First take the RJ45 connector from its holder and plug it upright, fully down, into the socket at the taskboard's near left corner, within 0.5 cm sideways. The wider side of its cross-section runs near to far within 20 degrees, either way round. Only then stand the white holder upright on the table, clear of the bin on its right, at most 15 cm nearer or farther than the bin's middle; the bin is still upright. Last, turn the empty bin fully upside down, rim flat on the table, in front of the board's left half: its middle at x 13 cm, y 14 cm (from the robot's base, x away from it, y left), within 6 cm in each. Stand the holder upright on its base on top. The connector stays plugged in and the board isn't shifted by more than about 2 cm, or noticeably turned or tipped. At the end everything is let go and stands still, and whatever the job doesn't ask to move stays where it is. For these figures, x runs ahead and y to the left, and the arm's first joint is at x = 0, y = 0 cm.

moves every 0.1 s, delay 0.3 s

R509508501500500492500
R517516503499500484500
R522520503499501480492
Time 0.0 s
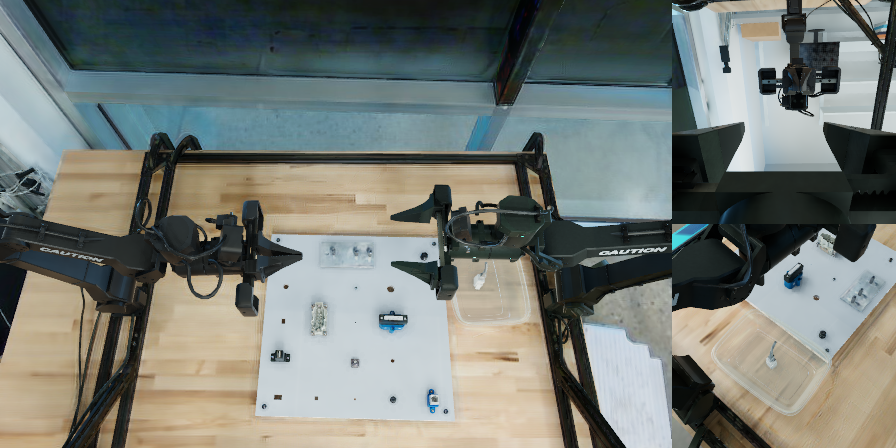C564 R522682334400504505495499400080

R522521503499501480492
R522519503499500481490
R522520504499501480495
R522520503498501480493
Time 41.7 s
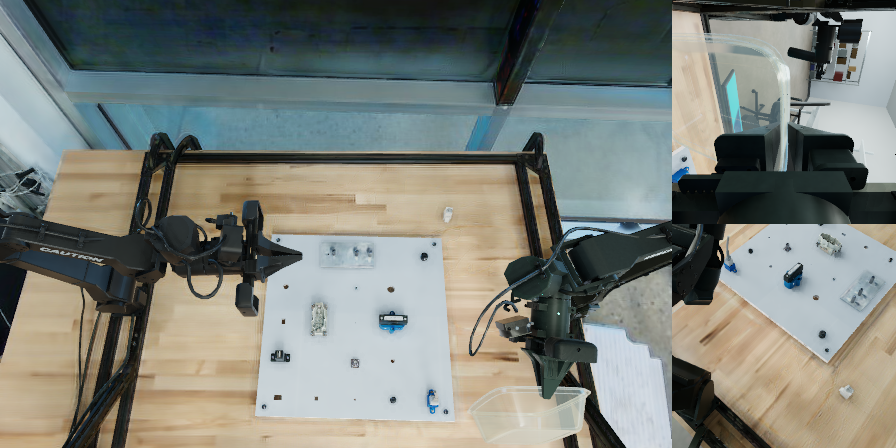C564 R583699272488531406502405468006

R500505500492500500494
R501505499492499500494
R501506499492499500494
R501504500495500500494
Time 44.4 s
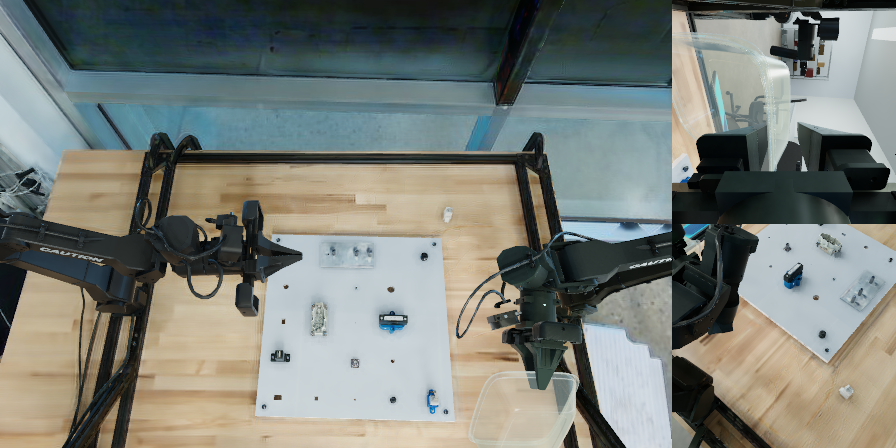C564 R583704277486517402502402482028

R500511519508503500517
R499514519508503501511
R499516518507502501517
R499516517506502501511
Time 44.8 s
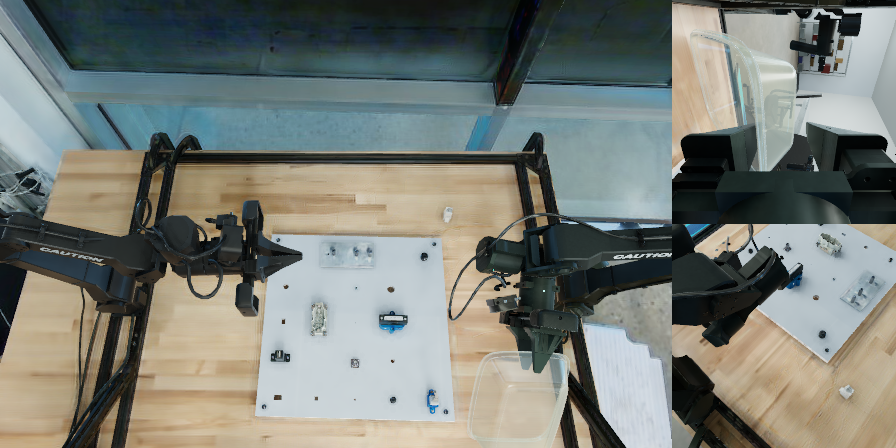C564 R583708285483527405502404472046

R500518515507501501517
R500519514507501500511
R500521512509499500511
R500523511510498499505
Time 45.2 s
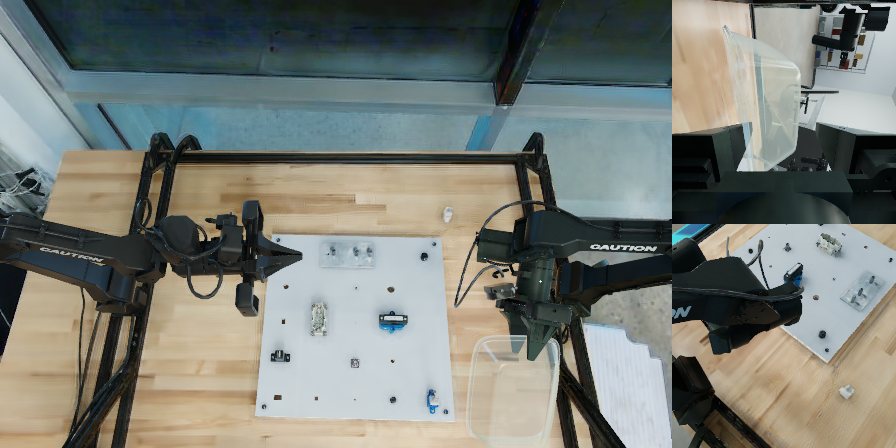C564 R583715292480536409502407463066

R500524509511498499500
R500523509511498499500
R500521508510498498500
R500520508509498498500
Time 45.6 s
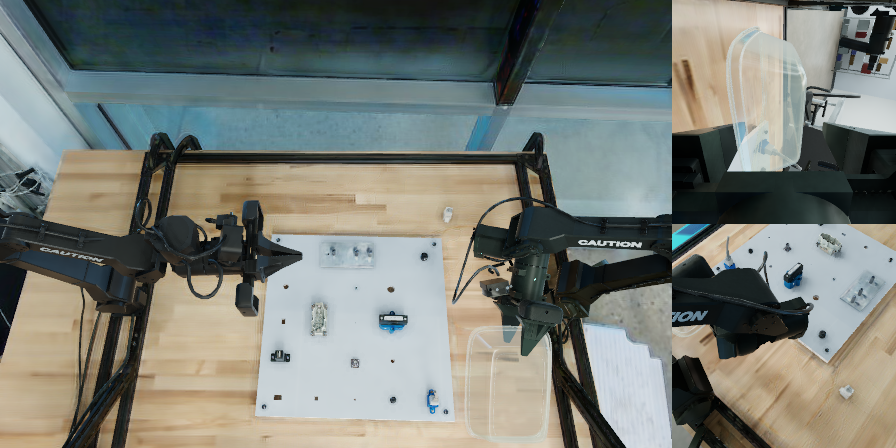C564 R583724296482547414502413451078

R501518507507498499500
R501517507506498498500
R500514507504499498500
R500513508503499499500
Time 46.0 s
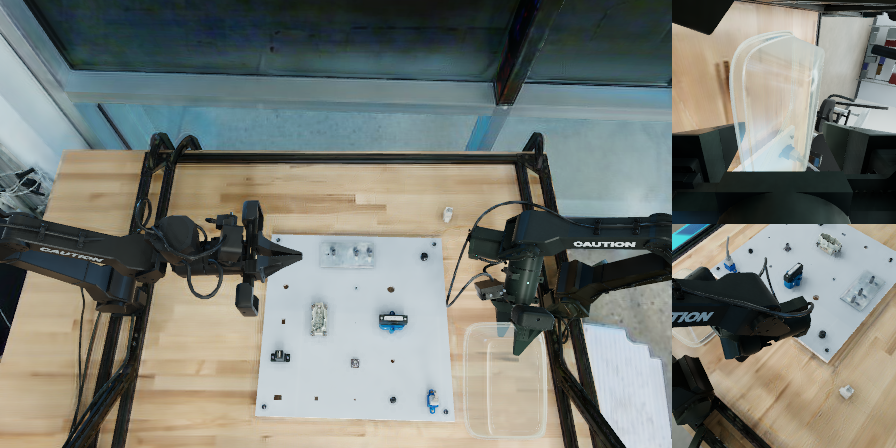C564 R583732300486559420502420440078

R501512507502498499500
R501512506501498498500
R501510505
R500509505
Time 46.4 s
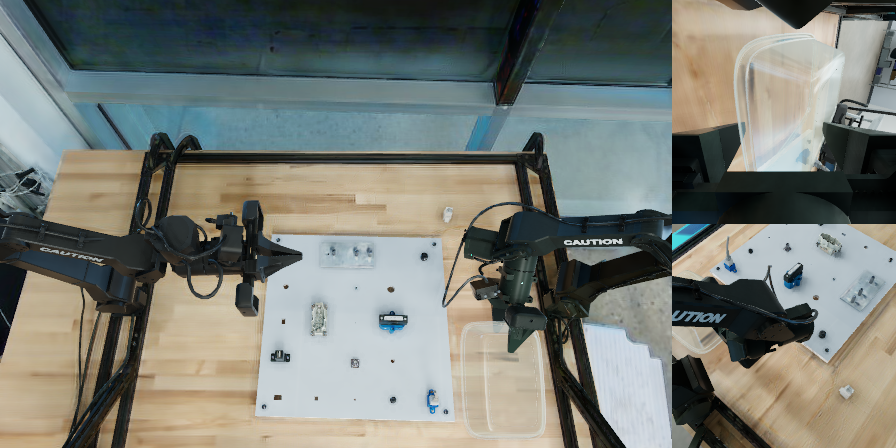C564 R584738303488563424502423436078

R500508504
R500507504
R500505506
R500504509
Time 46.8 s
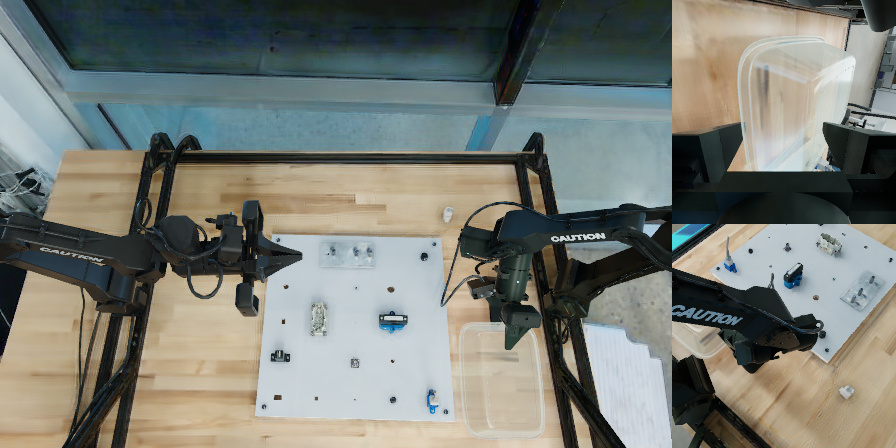C564 R584742305490564424501424436079

R500502511
R500500512
R500500514
R500500514
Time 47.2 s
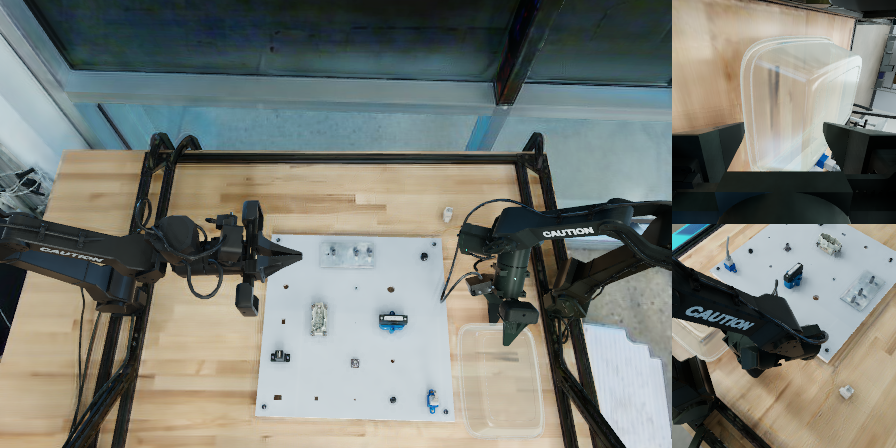C564 R584744308490564424501424436079

R498495517501500500500
R496491520502500500500
R495483519507500500500
R494478517511500500500
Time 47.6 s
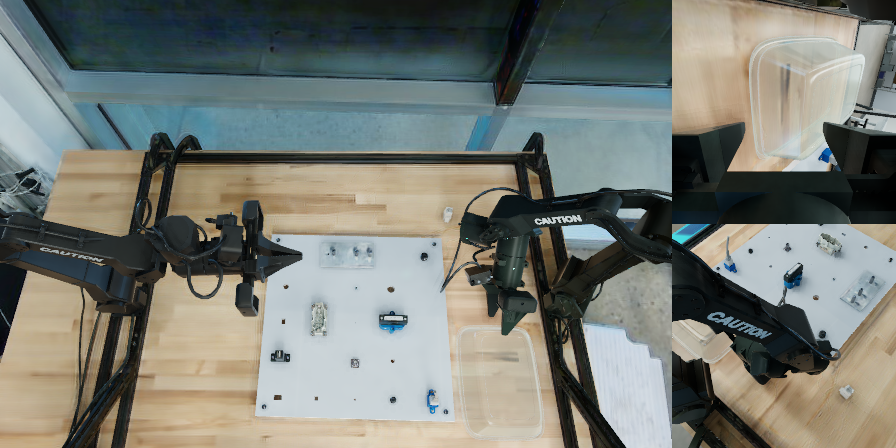C564 R584744313490564424501424435079

R494475513513500500500
R494475511514500500500
R496485506508500500500
R498495503
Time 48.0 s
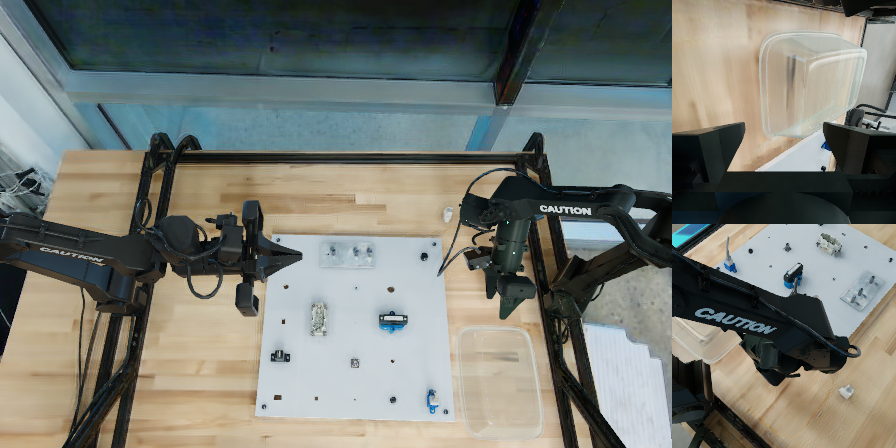C564 R582737320491572431501431428079

hold
hold
hold
hold
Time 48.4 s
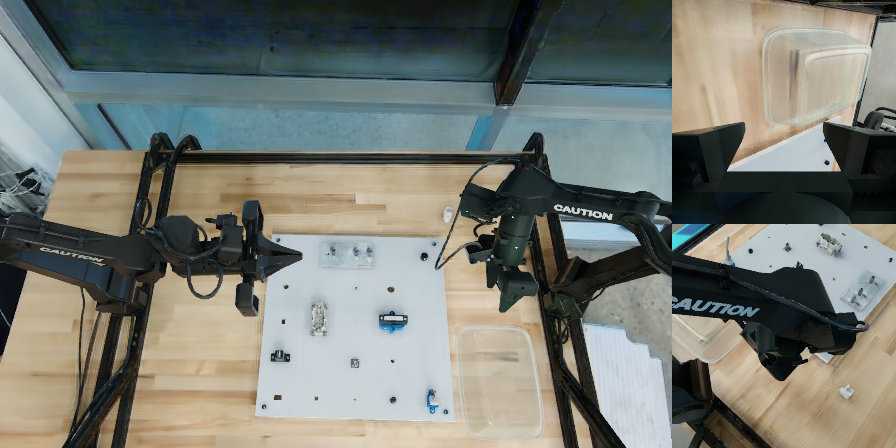C564 R581732322491578438501438422079

R495501515507501500491
R490503529514502499491
R490503528513501499494
R491503528513502498490
R489503532514502498491
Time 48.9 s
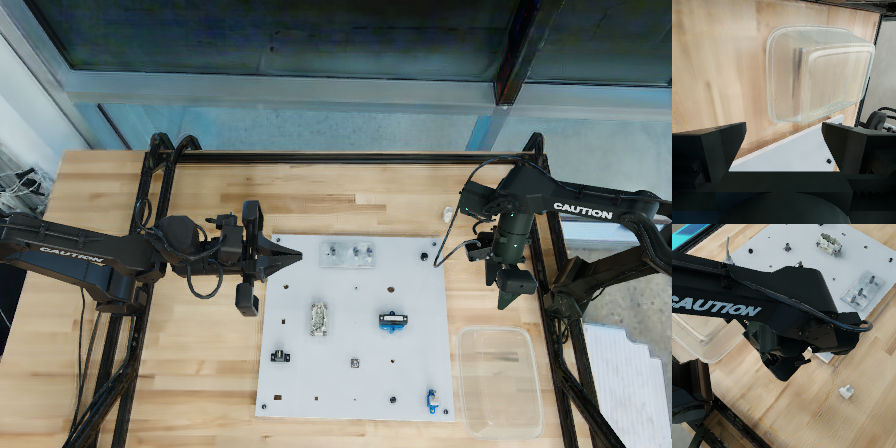C564 R580732326491581442501442419074

R490503528513501498494
R491504529513502498490
R489504532515502498490
R490503529513502498494
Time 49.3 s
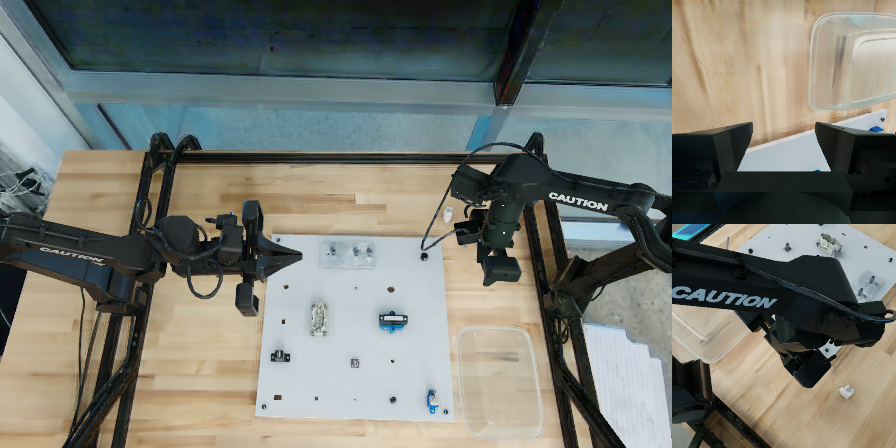C564 R576733338492591459497459409063

R490502528513501498490
R489503532514501498490
R492503528512502498494
R491504529510502499492
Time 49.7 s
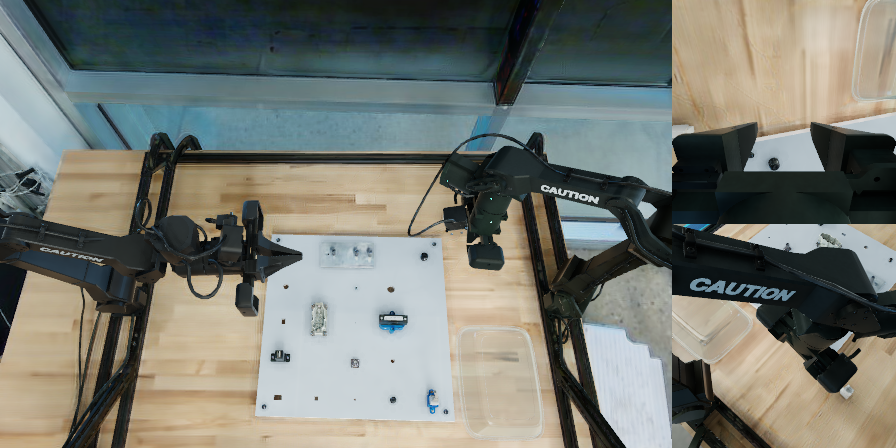C564 R573735350495597476494475403052

R489506532510501499492
R489507533510501498495
R492504523507501499500
R494504517
